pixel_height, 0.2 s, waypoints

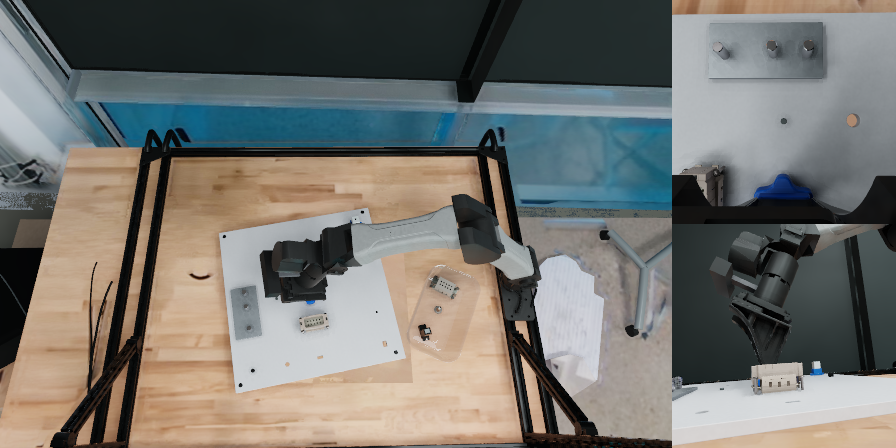R -39 1009 279, -41 91 -10, -20 1 98, 44. Camera 1072, 2 92 40, 100 -2 0

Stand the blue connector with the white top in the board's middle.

R308289063500500500523
